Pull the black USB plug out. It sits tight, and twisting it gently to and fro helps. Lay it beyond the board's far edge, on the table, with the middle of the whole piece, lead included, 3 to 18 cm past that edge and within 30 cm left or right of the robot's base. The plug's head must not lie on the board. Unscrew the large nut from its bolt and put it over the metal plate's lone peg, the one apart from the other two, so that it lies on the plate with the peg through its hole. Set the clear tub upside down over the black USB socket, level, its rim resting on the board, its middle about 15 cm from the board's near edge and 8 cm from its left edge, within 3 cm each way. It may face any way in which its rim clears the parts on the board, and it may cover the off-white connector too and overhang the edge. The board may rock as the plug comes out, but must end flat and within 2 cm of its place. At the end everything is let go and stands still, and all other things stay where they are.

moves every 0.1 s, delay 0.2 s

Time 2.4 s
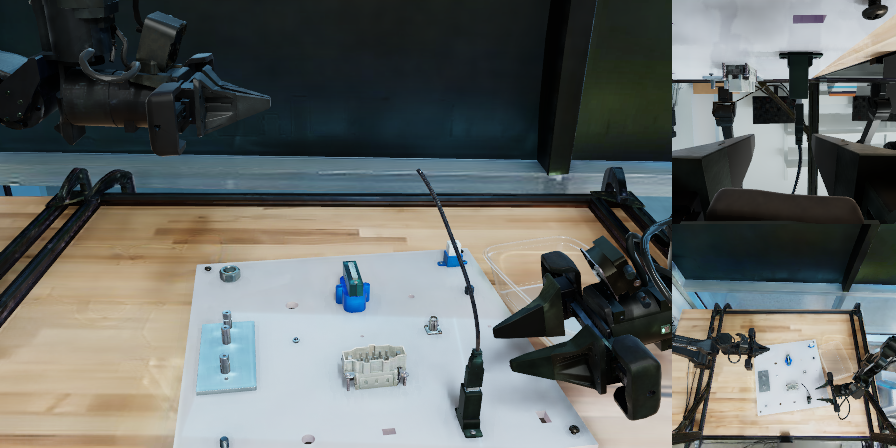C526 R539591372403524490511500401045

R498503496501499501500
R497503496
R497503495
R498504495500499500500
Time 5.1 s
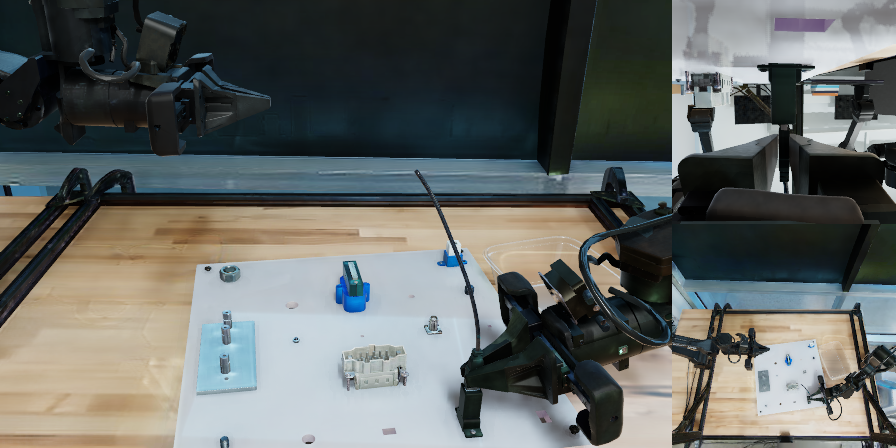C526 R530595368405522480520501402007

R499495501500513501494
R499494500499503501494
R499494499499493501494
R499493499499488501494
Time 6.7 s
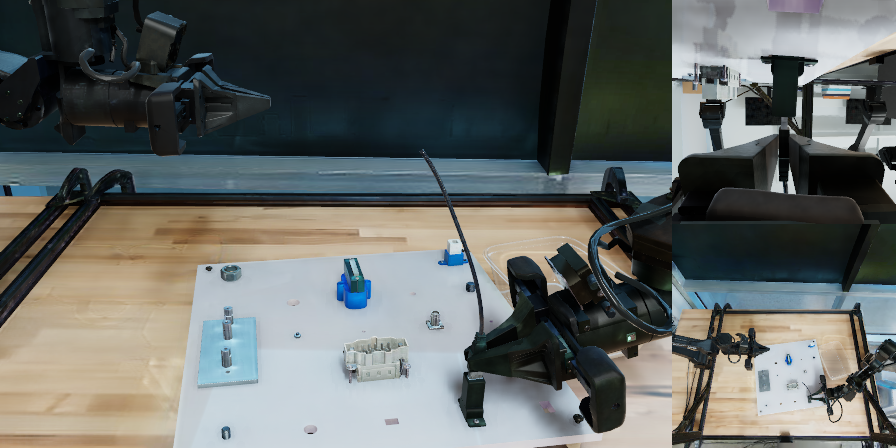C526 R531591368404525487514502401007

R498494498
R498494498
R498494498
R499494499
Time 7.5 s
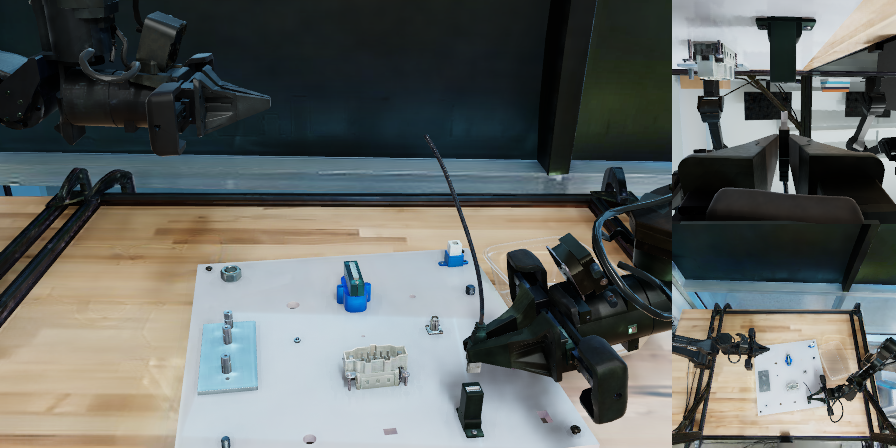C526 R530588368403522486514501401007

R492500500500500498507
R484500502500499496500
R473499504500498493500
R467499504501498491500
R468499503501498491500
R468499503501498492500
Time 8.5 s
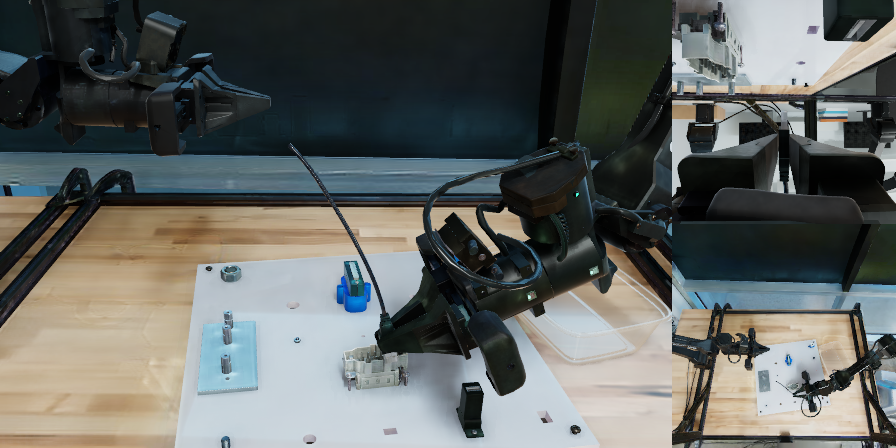C526 R509588371410541483518499402008

R471506503501498492500
R463506505501498492500
R464509505501498492500
R465512504501498492500
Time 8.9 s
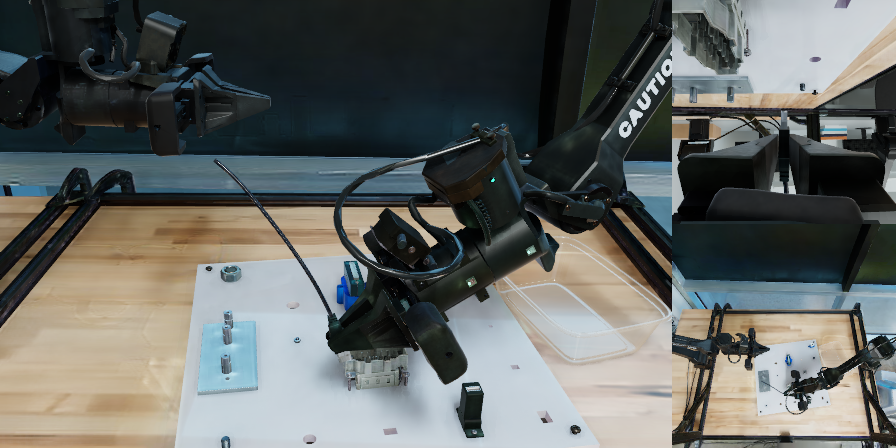C526 R498589372415550482520498402008

R467511504501498492500
R480508502500498495500
R482507502500499496500
R481507501500499496500
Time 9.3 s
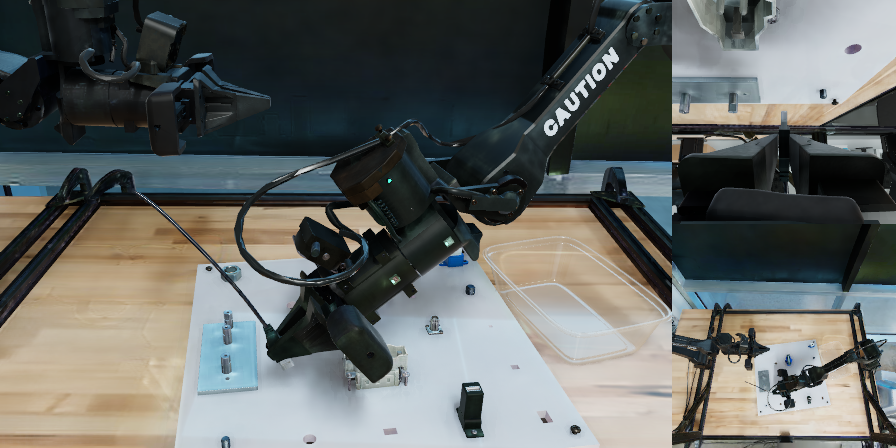C526 R486593374421558481522497402008

R480506503501499496500
R484506502501499497500
R487504501500499497500
R491503500
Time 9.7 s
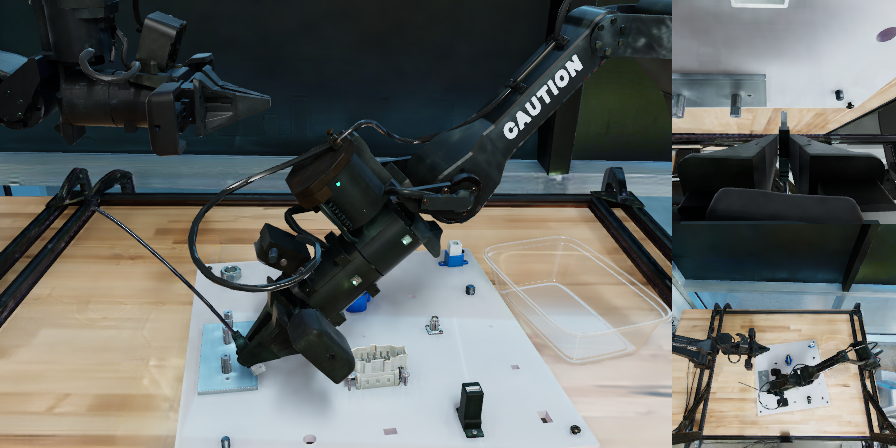C526 R479596375425563480523496403008

R493503501
R494503501500500499500
R494502500500499498500
R494502501
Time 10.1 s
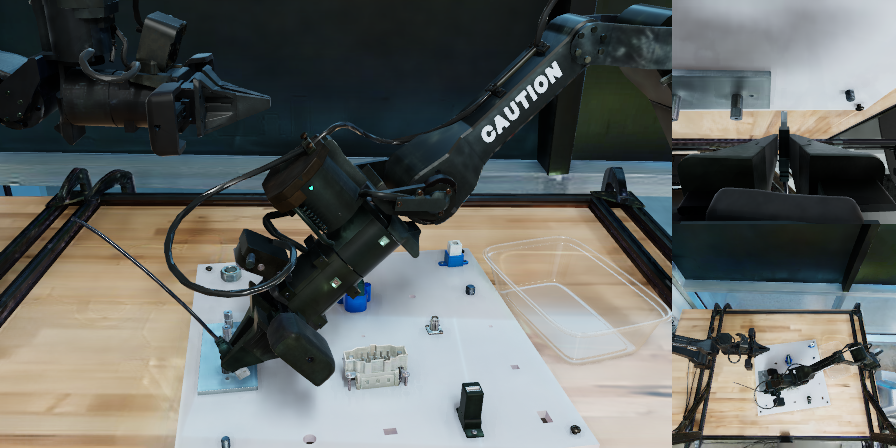C526 R475598376427565479523495403008

R494502501
R494502500500500499500
R497501500
R498500500
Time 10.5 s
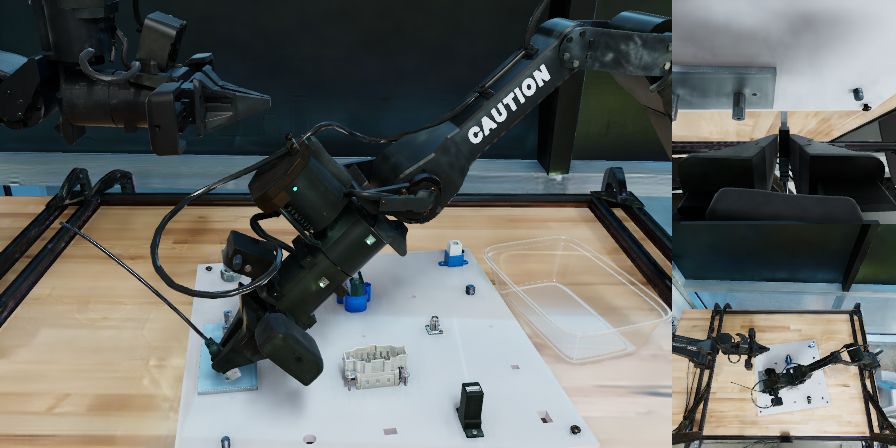C526 R473599376428566479524495403008

hold
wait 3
R494504498500500500509
R488506495
R486510494
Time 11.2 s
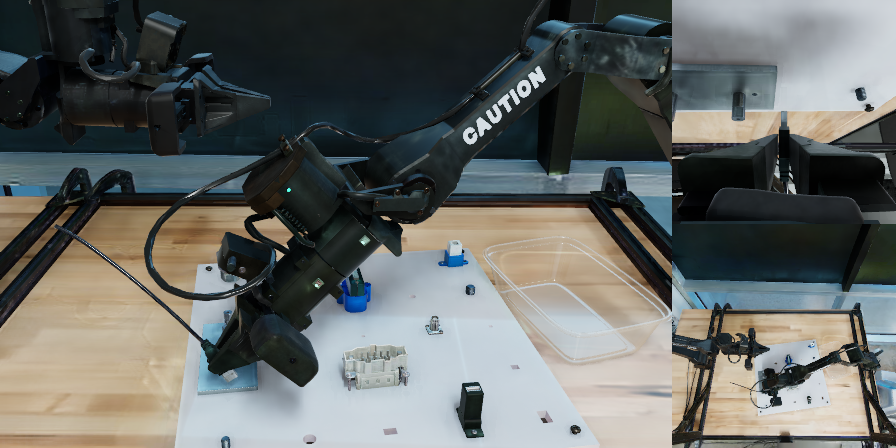C526 R471599376429567479524495403008

R486512495
R487510496
R487506496
R488506496
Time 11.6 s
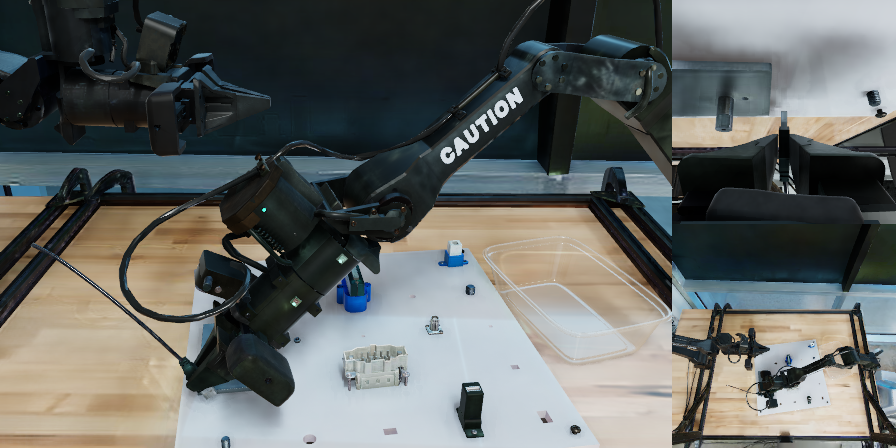C526 R466603374429567479524495403008

R489507496
R489508497
R489509497
R486508496
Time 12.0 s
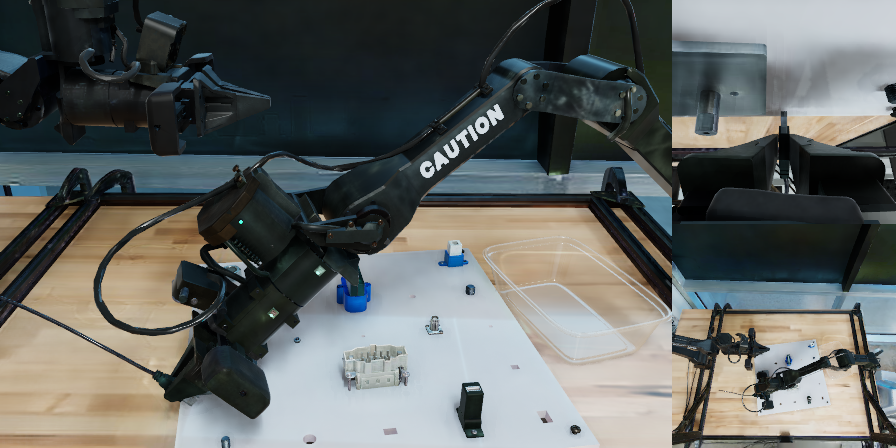C526 R462605373428566478524495403008

R485509496
R491506497
R493506498
R492506497
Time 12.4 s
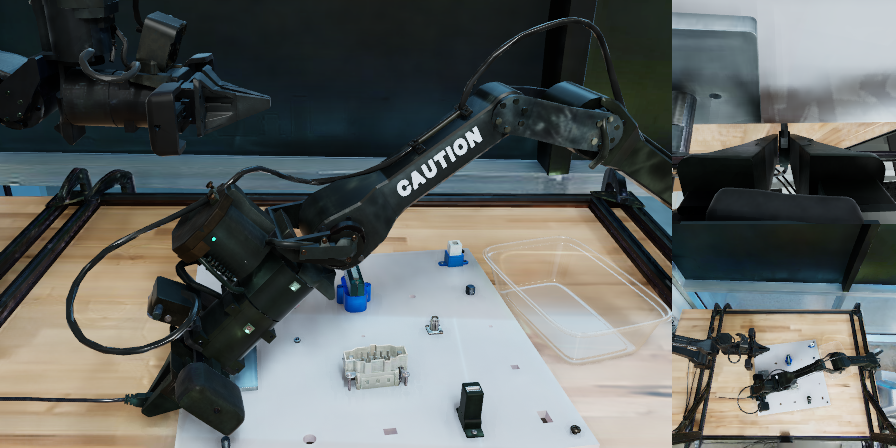C526 R456608371429567479524495403008

R491504497
R493504499
R496502499
R496502499
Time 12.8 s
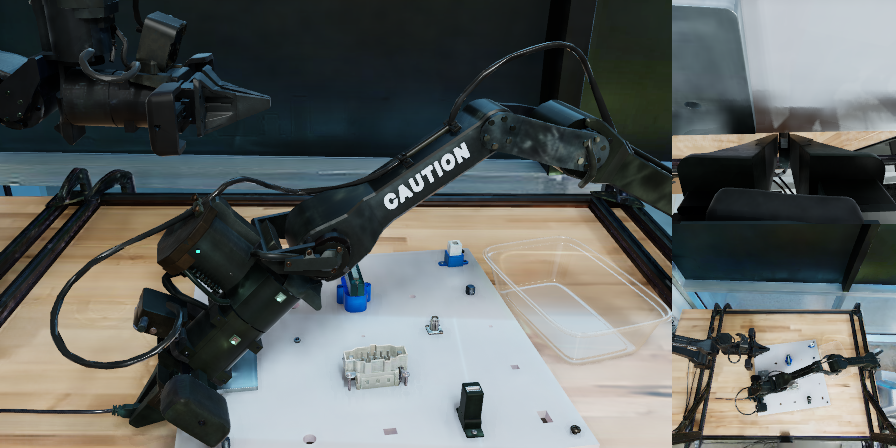C526 R453610370429567479524495403008

R495502499
R495503499
R495503499
R497503499
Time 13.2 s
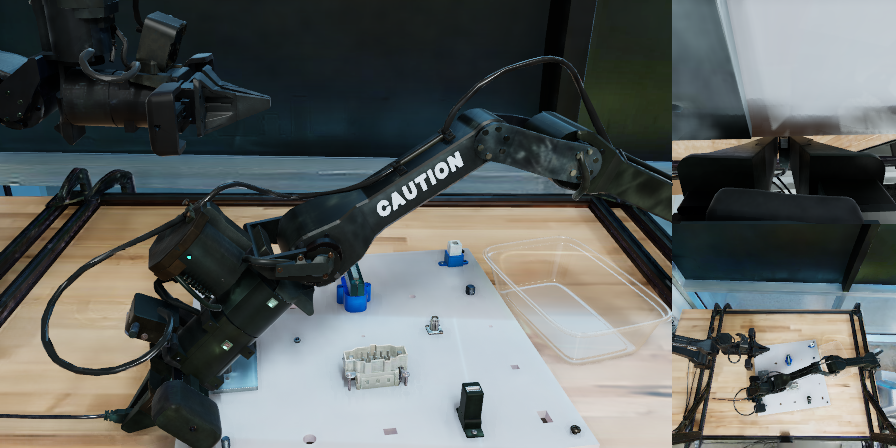C526 R451611370429567479524495403008

hold
hold
hold
hold
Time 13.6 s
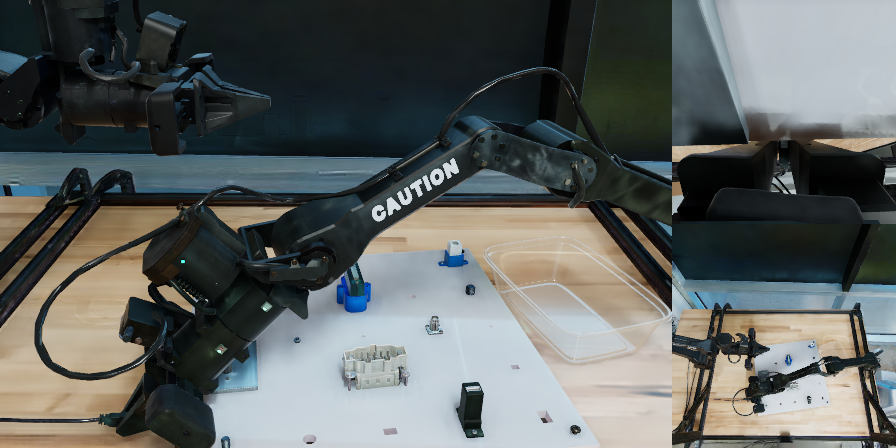C526 R450612369429567479524495403008

R500500500500500500517
R500500500500500500517
R500500500500500500511
hold
hold
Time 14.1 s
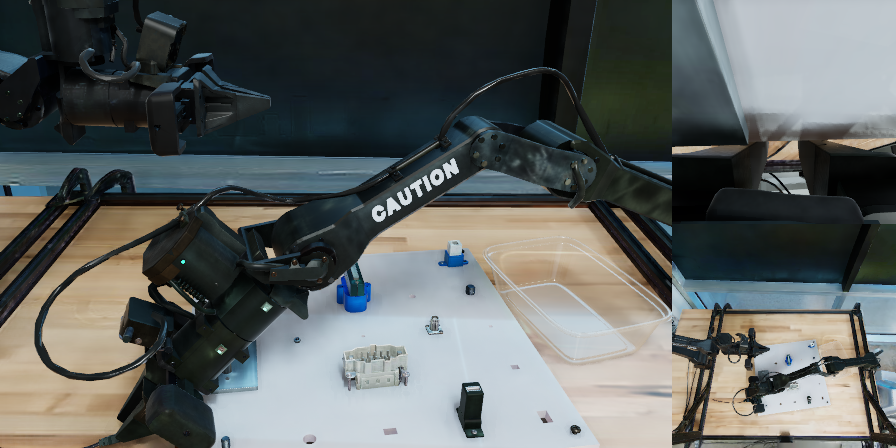C526 R450612369429567479524495403024

hold
hold
R503495501
R506491501
R514481503500501501500
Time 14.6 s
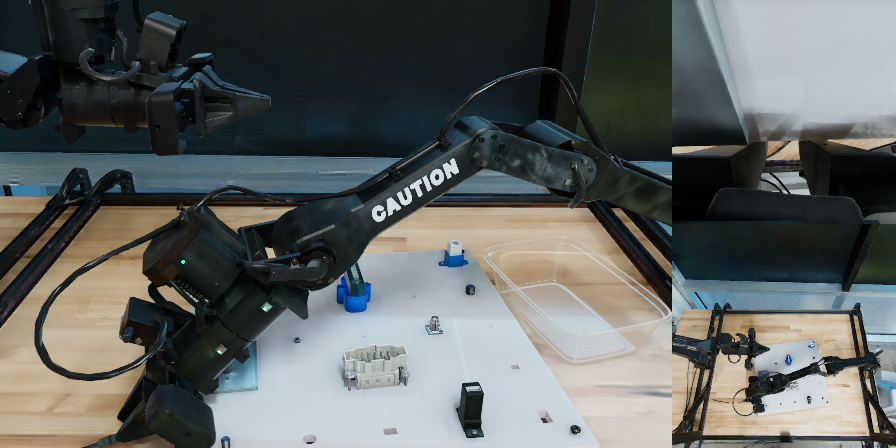C526 R450612369429567479524495403024

R520475506
R526477511501504504500
R528481514501507507500
R523489513500507506500
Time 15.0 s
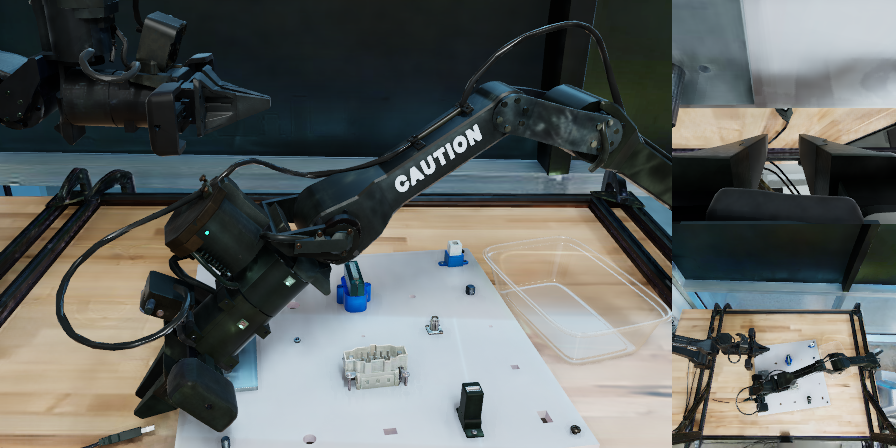C526 R456604371428566480523496403024

R523489514500507507500
R527490517500509509500
R527492519500509509500
R527492520500509509500
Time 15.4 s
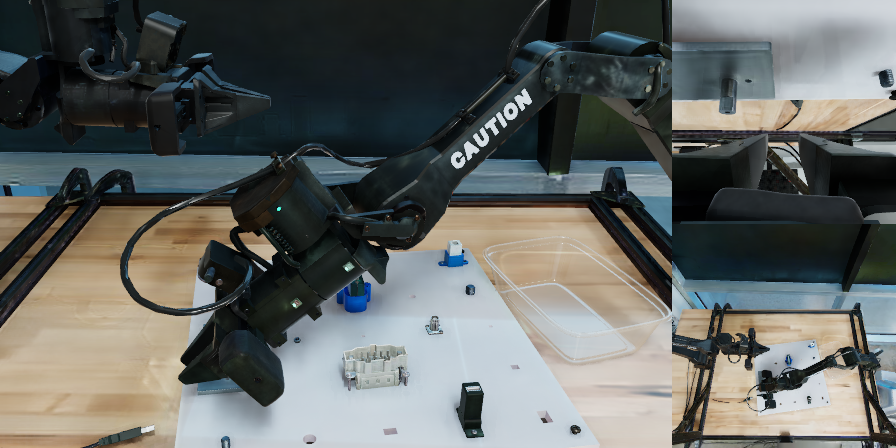C526 R467599376420559488514498401024

R527491522501510509500
R524493521500510507500
R515495526500510506509
R509497534500511505509
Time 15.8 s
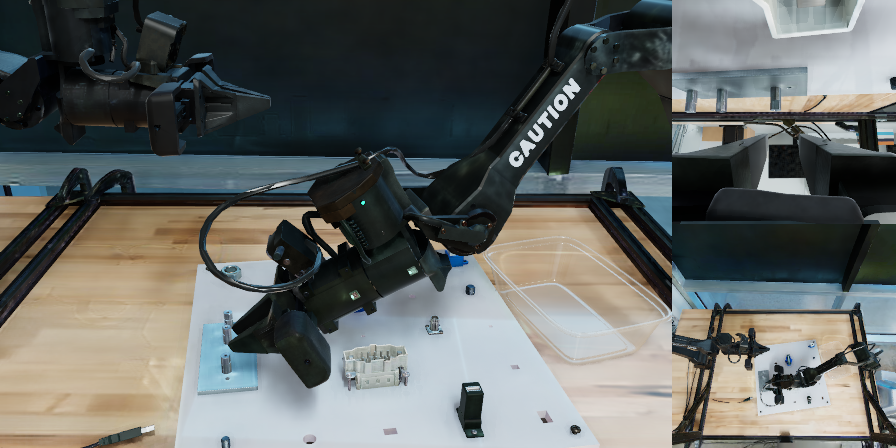C526 R476596383413549498502500400024

R505498530500509503506
R500500530500508501507
R495502532500508500506
R493503538500509500500
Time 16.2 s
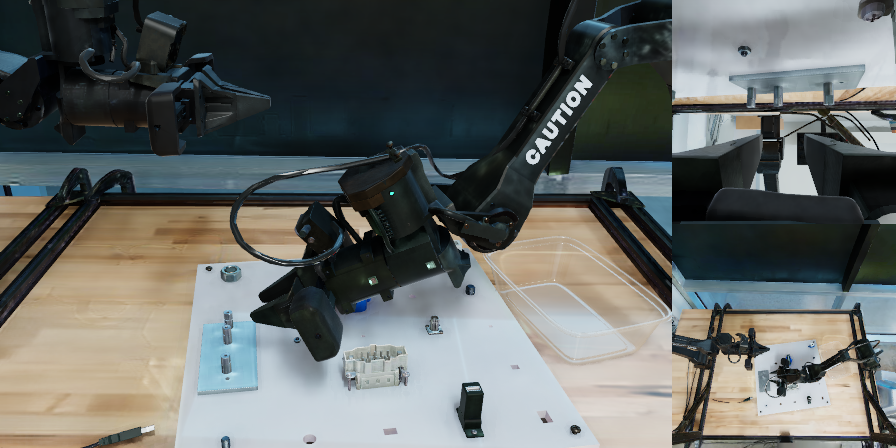C526 R481595395411544511487500401034

R496502523500506500500
R496502522500505501507
R494503529500507500507
R492503539500509500500
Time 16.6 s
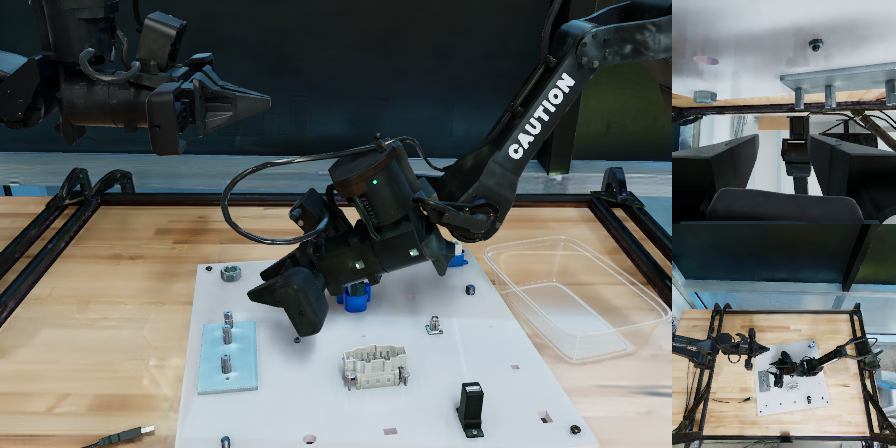C526 R479596407412543520478500402040

R495501523500506500500
R494504521500505500500
R493505524500505499500
R493506528500505499500
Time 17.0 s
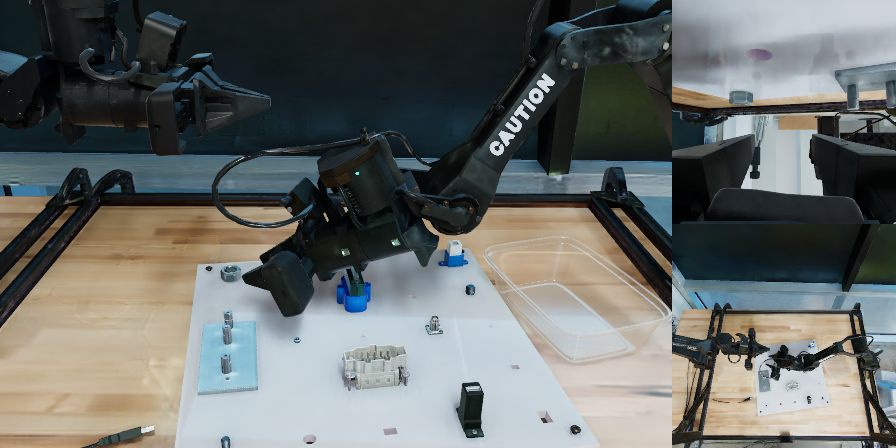C526 R477596418414543528469500405045

R495503517500503500500
R494505512
R493505510500501499500
R494505510
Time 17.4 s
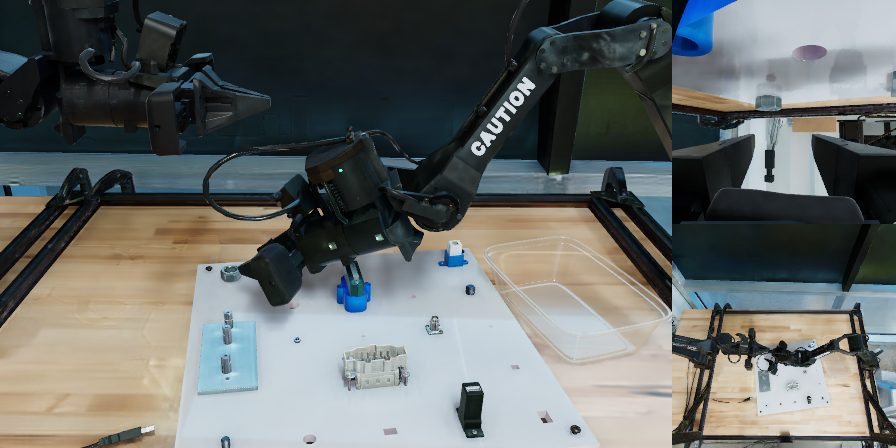C526 R474599427417544533463500407045

R495504508
R496504505499500499500
R496503504
R497503504
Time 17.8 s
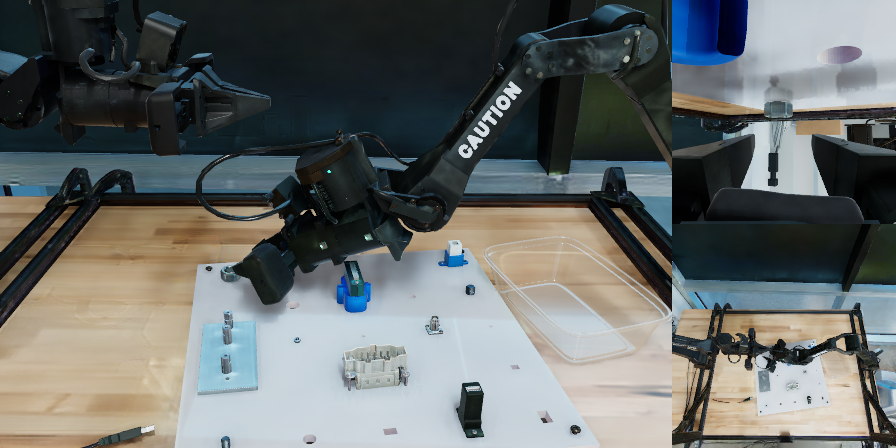C526 R472601430417545534462501407045

R497503504
R496503504
R497502503
R498501502
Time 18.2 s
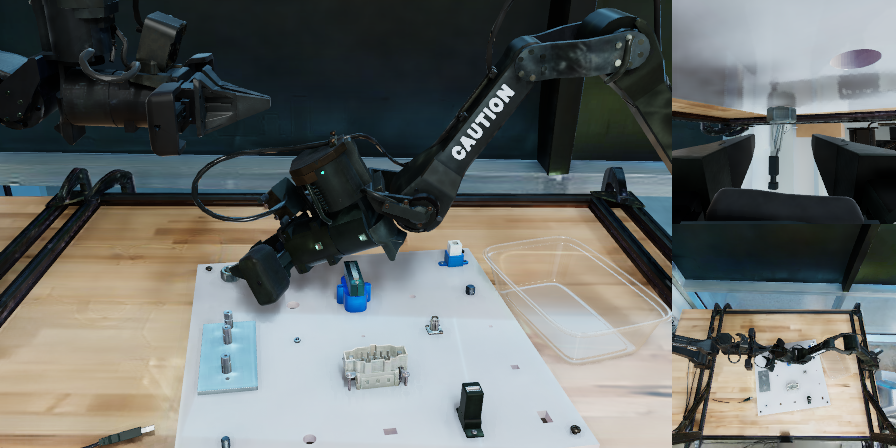C526 R471602432418546534462500407045

hold
hold
hold
hold
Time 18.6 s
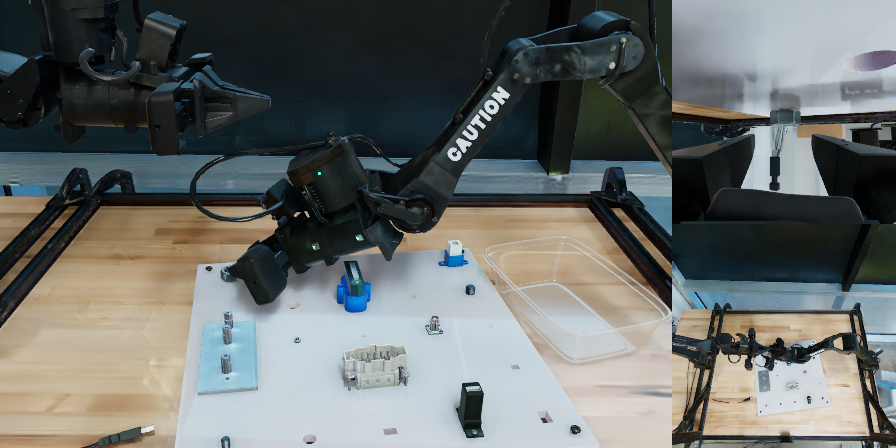C526 R470603433418546534462500408045

R497502501
R495504502
R491506503500500499495
R489506503
R491506503
R493504503
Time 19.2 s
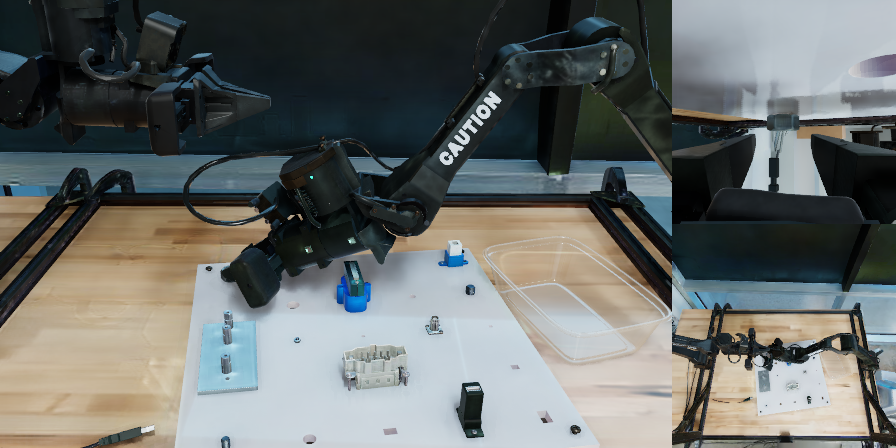C526 R468604433418546534462500407044

R494503502
R495502501
R498502501500500500471
R499501500500500500471
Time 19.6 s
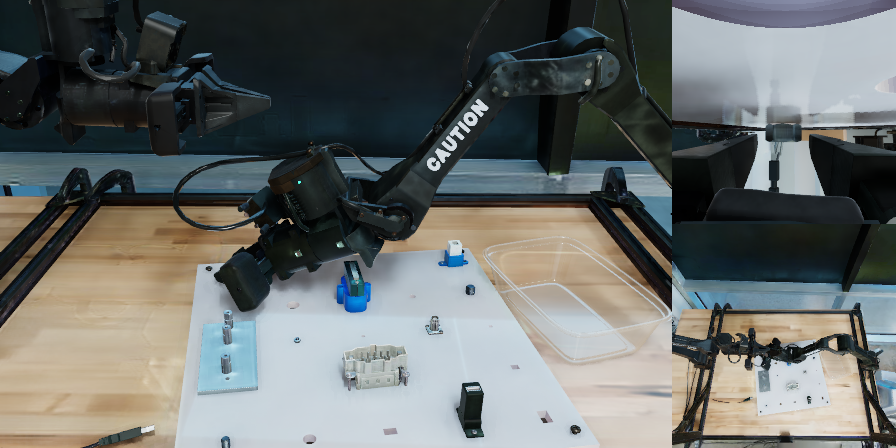C526 R465606435418546534462500408041

R500500500500500500482
R500499500500500500485
R500500500500500500485
R500500500500500500485
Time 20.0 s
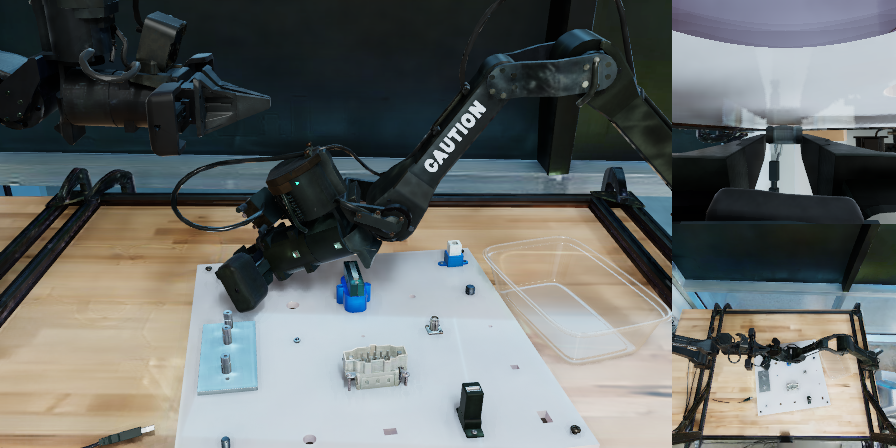C526 R464607435418546534462500408027

R500500499500492500490
R500500499500484500490
R500501498500479500490
R499500498501479500490
R500499498501479500490
R500500498501479500490
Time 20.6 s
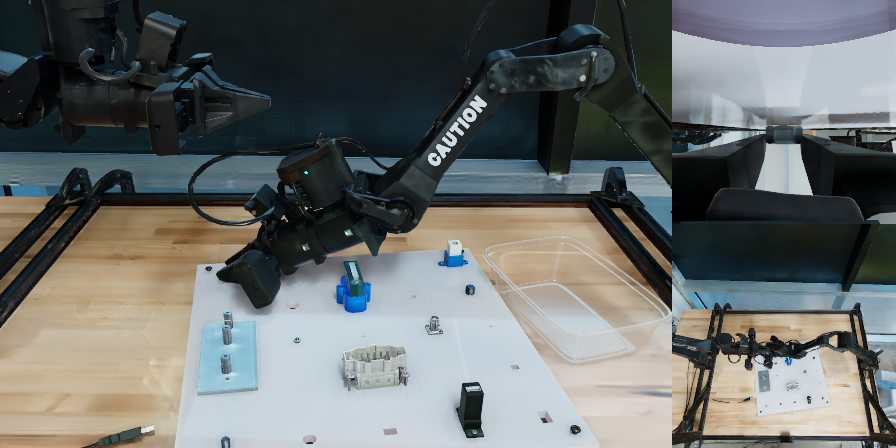C526 R464607434413546519479500402027

R500500498500480500490
R500500498500480500490
R501499499501479500490
R501500498501479500490
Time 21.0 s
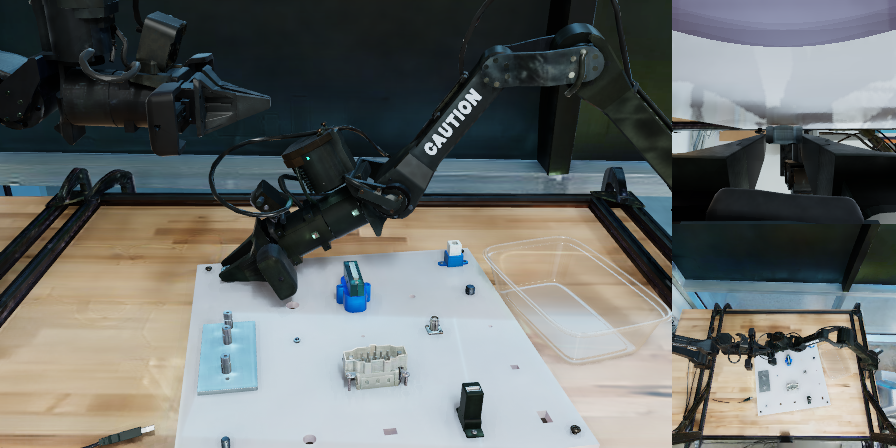C526 R464606434412546490511500401027

R501500498501480500490
R501499498500480500490
R501498499500479500490
R501498498501479500490
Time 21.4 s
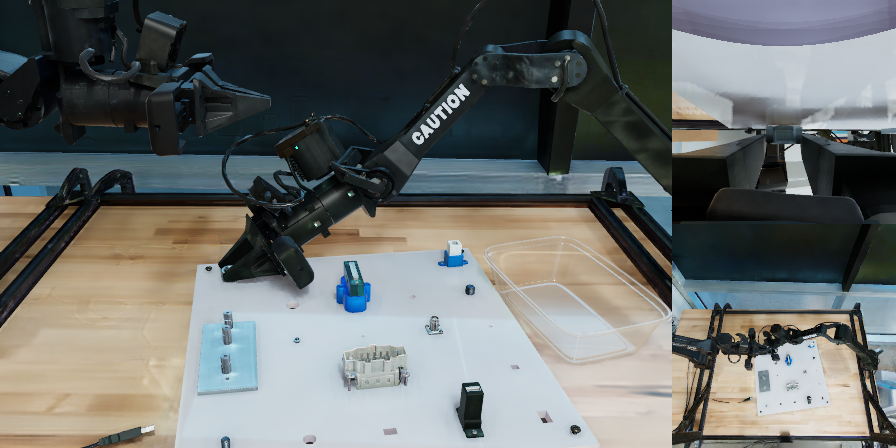C526 R464606433418546466539500408027

R501497498501479500490
R502497499501480500490
R502495499500480500490
R502495499500480500490
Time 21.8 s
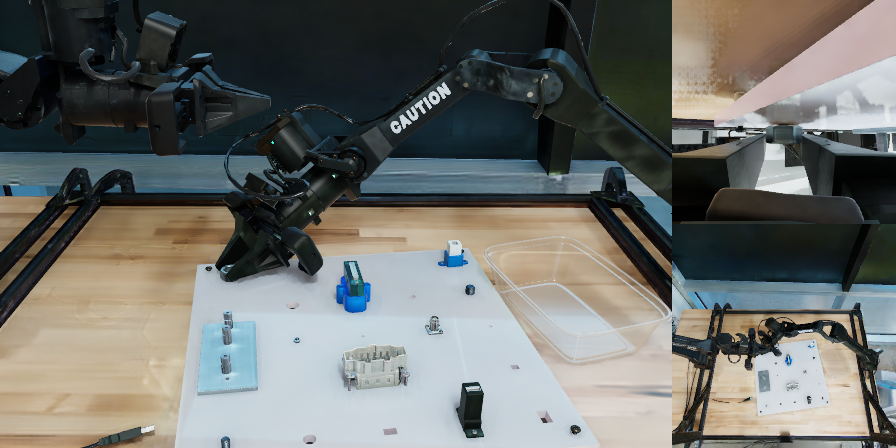C526 R465606433432546444563500423027

R501495500500488500490
R501498500501496500490
hold
hold
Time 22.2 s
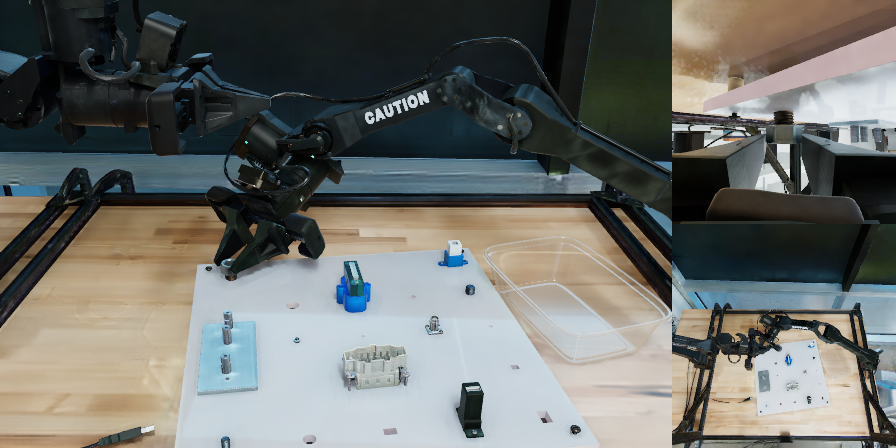C526 R465604432445546430579500438027

hold
hold
R500495500
R500490499
R500486499
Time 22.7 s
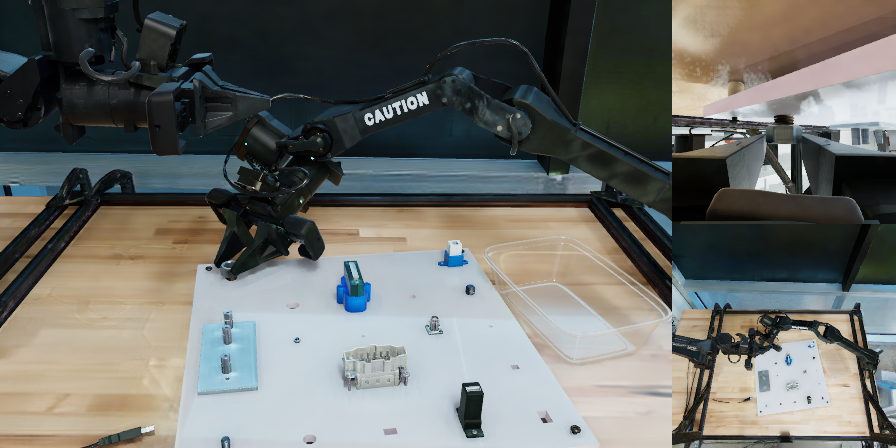C526 R465605432445546430578500438027

R500485500
R501488500
R500490500
R501494496499503501490
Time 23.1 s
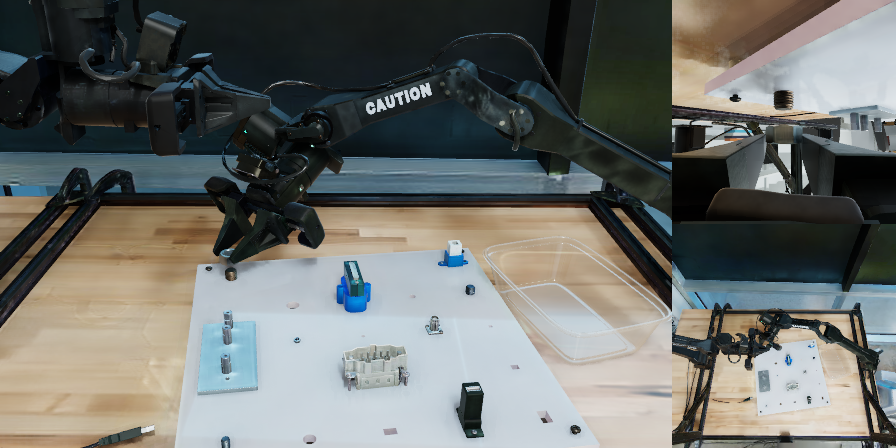C526 R465600432445546430578500438027

R503497490499506501490
R506498479498511502490
R508497471497515502490
R508496469497518503490
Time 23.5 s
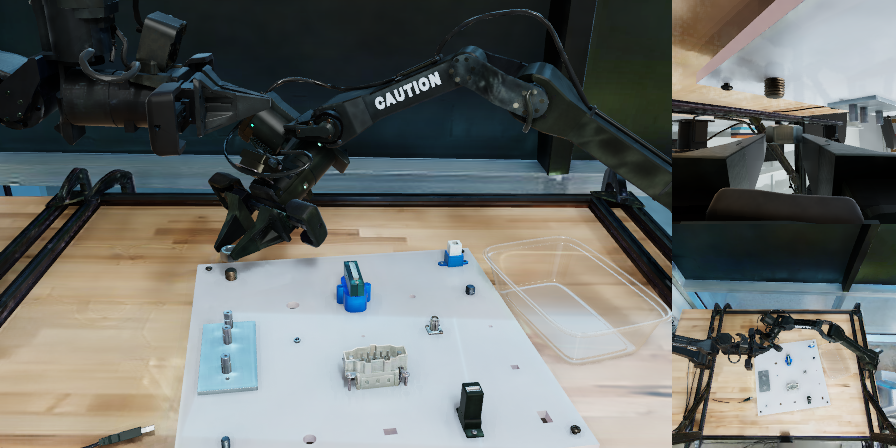C526 R466598431442545432576500435027

R507496470498520502490
R505497473498520502490
R503498476498520501490
R502498478499520500490
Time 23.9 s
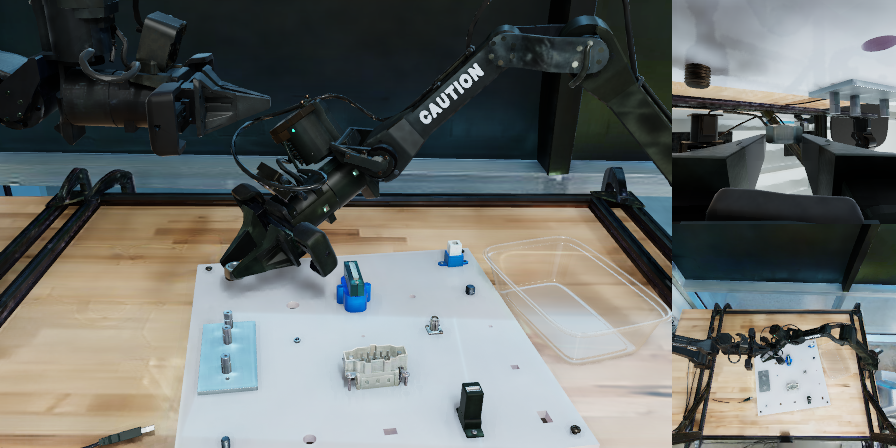C526 R469597417425542449556500417027

R502498478499521500490
R502498476499520500490
R503498474499518500490
R502499470500513498490
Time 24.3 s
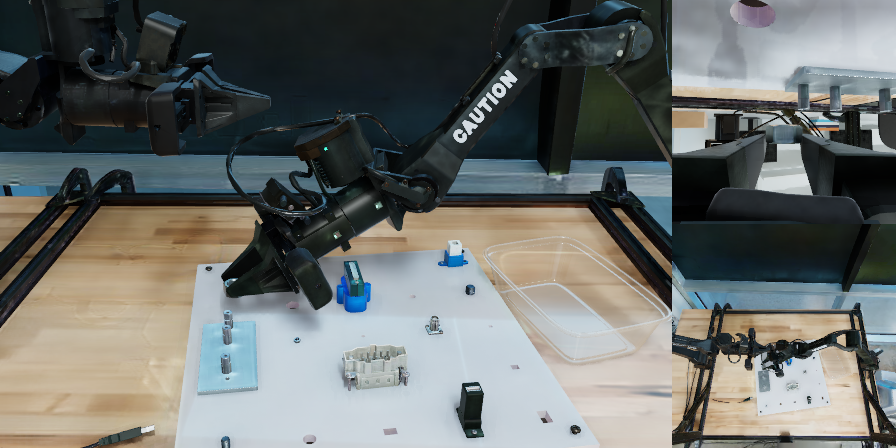C526 R470597409415542469534500406027

R501500470500508498490
R501500473500504498490
R500500486
R500501488
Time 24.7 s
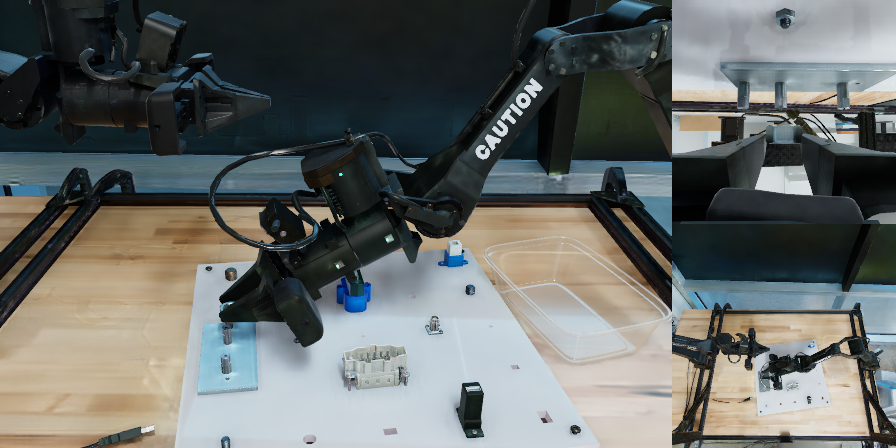C526 R471596397411544485517500401027

R500502488500501499490
R501501486
R500501489
R500501492
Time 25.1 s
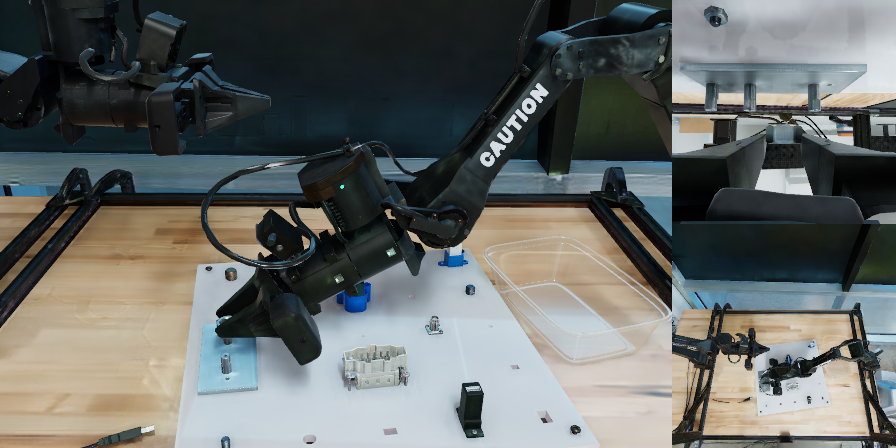C526 R471597390412545487515500401027

R500501493500500499490
R500500494
R500500495
R500501495
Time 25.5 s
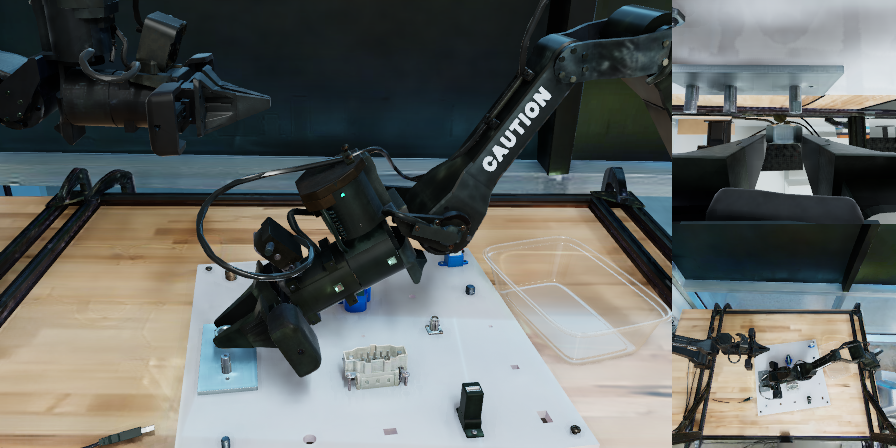C526 R471597387412546487515500401027

R500502495
R500501497
hold
hold
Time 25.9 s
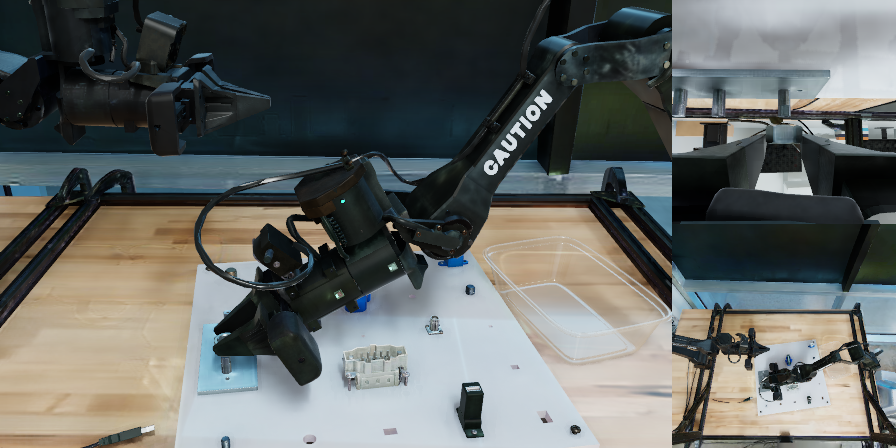C526 R471598385412546487515501401027

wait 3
R499503500
R498505500499501500490
R499509500
R499508500
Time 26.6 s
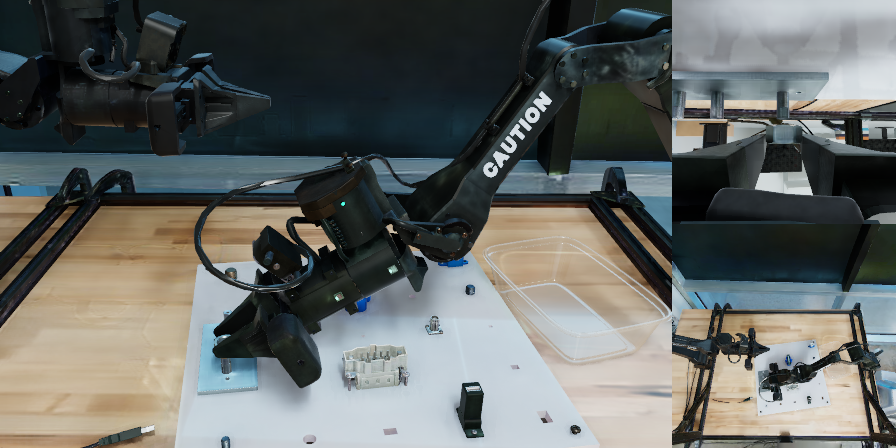C526 R471599384412546487515500401027

R499507500
R500506500
R500505500
R500506499
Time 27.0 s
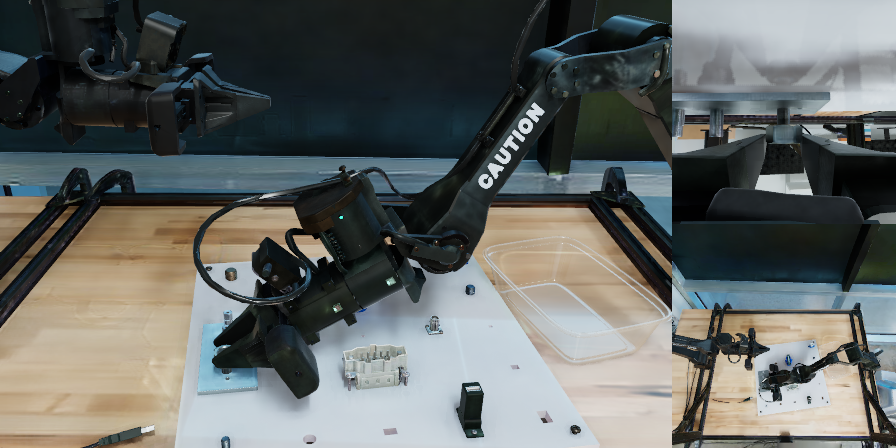C526 R471602385412546488514500401027

R500507499
R500506500
R500503500
hold
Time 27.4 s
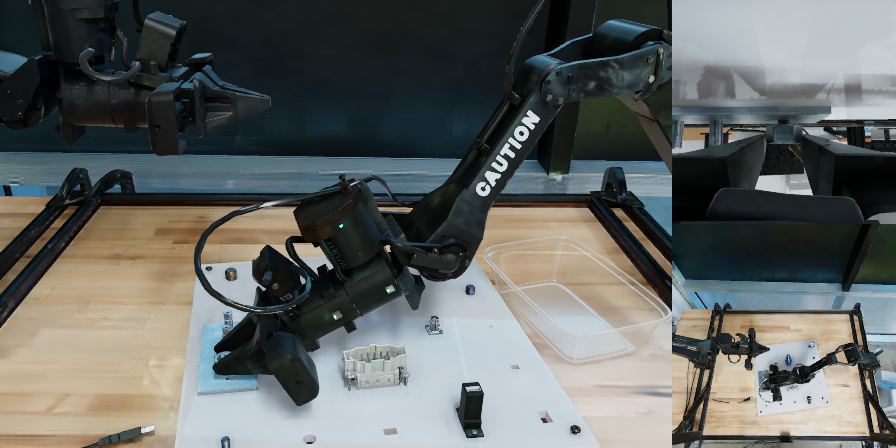C526 R471604385412546488514500401027

hold
hold
hold
R500500500500500500514
R500500500500500500514
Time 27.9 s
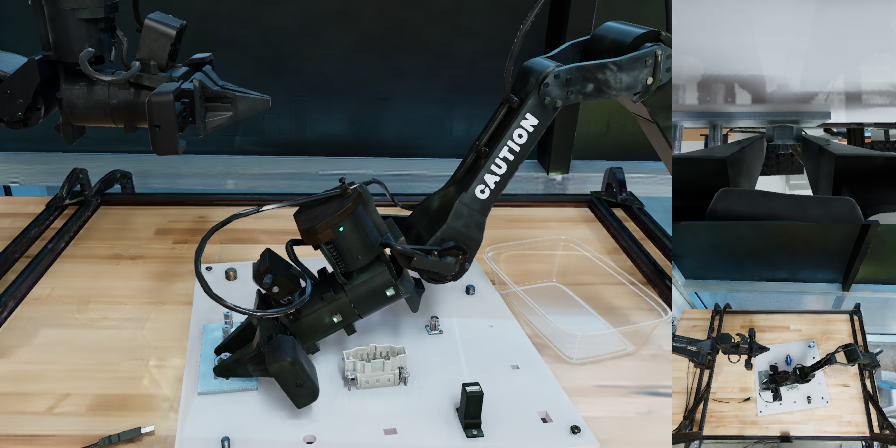C526 R471605384412546488514500401027

R500500500500500500512
hold
hold
hold
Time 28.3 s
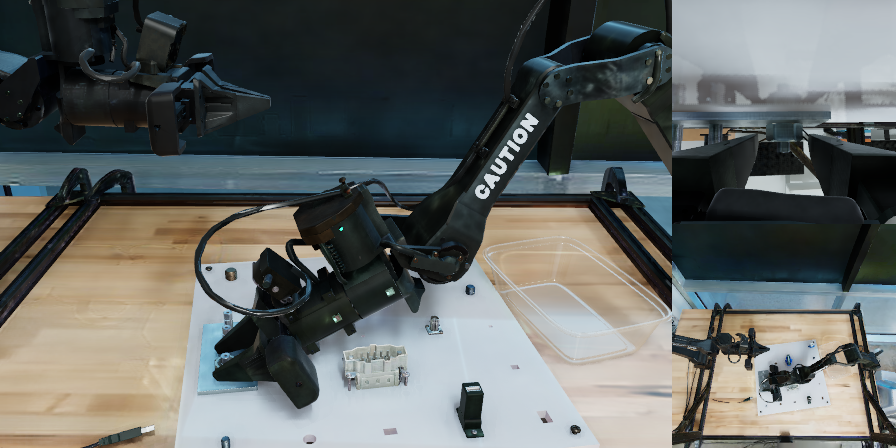C526 R471605384412546488514500401040

hold
R503495501
R506489501
R515480507500499497500
R523474511500498495500
R527477516499497492506
